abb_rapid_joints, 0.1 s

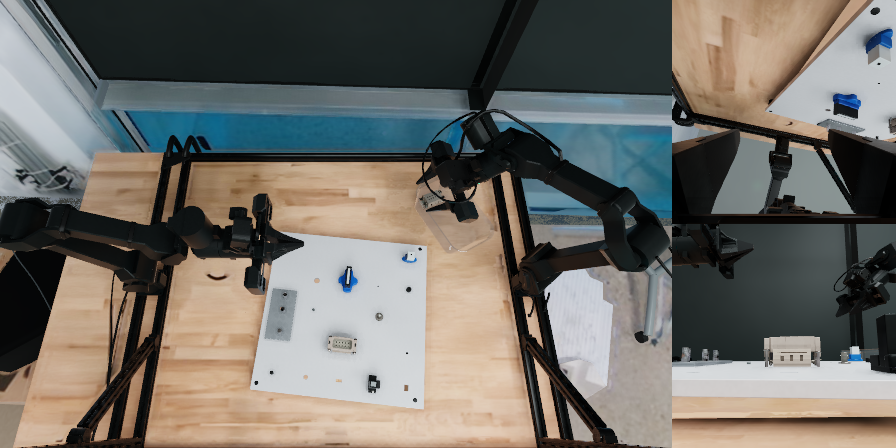R joints -51 74 55 -44 -39 -61, 266 -158 178, 72 11 -69, -28 95 -14, 66. Camera 465 310 1033, 1 -42 -91, -100 -1 0
MoveAbsJ [-51.0,73.8,55.0,-43.7,-38.9,-61.0], vmax, fine, tool0;
g_MoveTo 65.8;

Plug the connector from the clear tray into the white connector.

MoveAbsJ [-55.4,79.1,58.1,-49.3,-35.7,-71.7], vmax, fine, tool0;
g_MoveTo 59.6;
